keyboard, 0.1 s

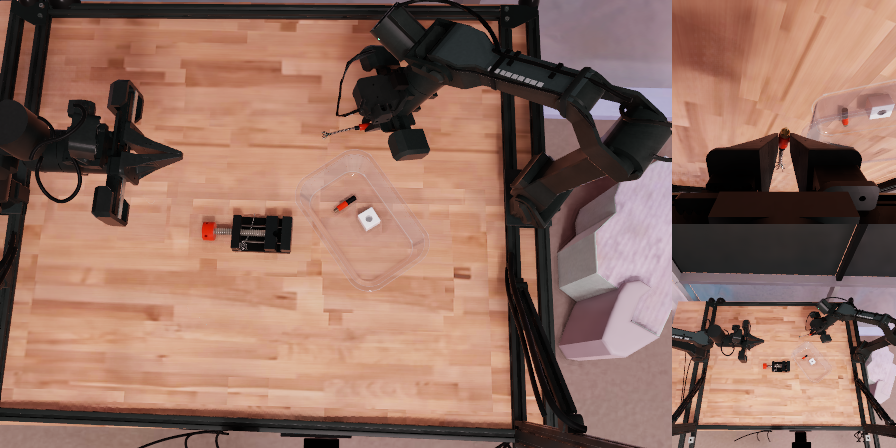R 53 1015 404, -50 85 -15, 29 0 -96, 11. Camera 1104, 0 97 23, 100 0 0

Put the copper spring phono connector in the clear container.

> d4 s19 e1 l1 x11
